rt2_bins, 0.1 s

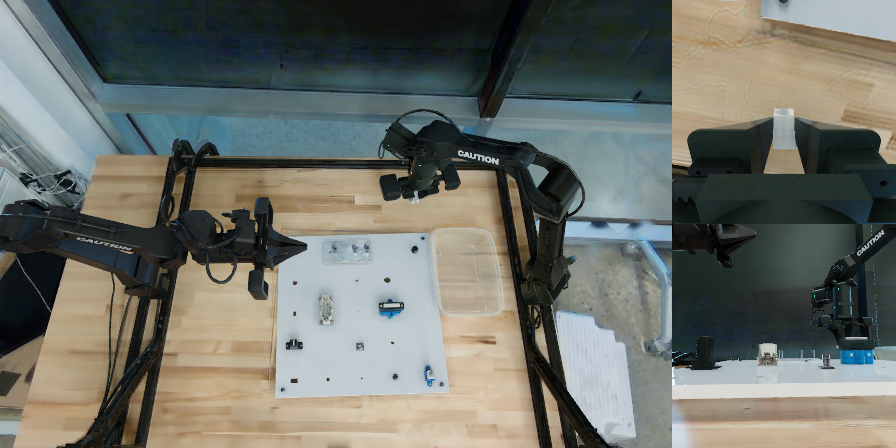R 282 -231 72, 0 0 -100, 98 21 0, 18. Camera 474 303 1049, 1 -42 -91, -100 -2 0

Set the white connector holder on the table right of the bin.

0 131 125 123 128 129 124 255
